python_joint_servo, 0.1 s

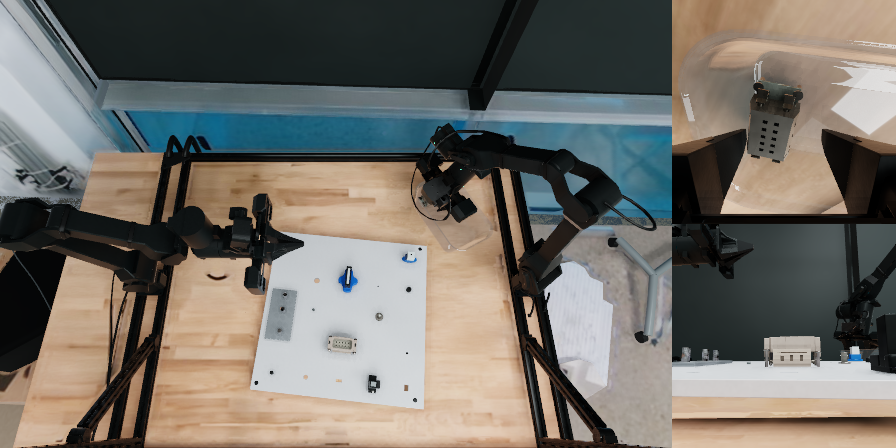R joints -52 96 55 -40 -11 -85, 213 -223 37, 25 0 -97, -54 83 -14, 56. Camera 465 310 1033, 1 -42 -91, -100 -1 0
arm.servo_j([-0.913, 1.679, 0.956, -0.701, -0.199, -1.491])
arm.gripper.move(0.056)

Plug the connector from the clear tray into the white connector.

arm.servo_j([-0.895, 1.678, 0.956, -0.697, -0.196, -1.473])
arm.gripper.move(0.015)
